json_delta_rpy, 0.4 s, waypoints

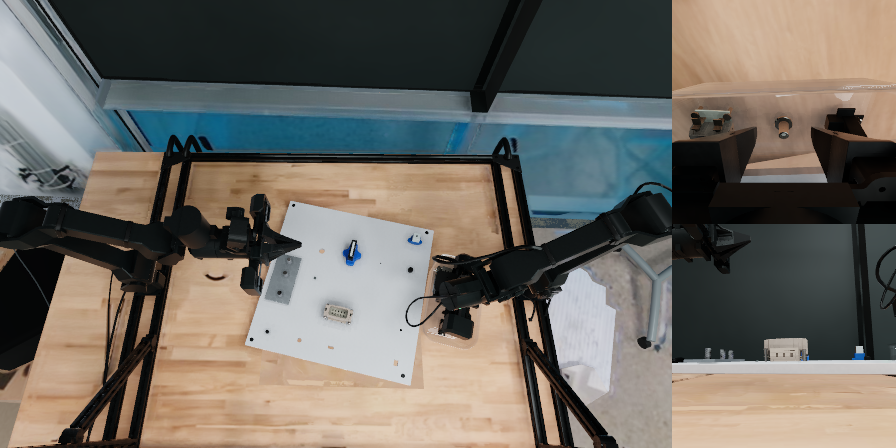R 198 41 26, 26 -6 -96, 25 97 1, 53. Camera 456 307 1022, 1 -42 -91, -100 -2 0

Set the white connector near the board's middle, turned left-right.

{"arm": {"position": {"x": 43.7, "y": 8.3, "z": 74.2}, "rotation": {"roll": -0.2, "pitch": 0.4, "yaw": 0.4}, "grip": 0.68}}
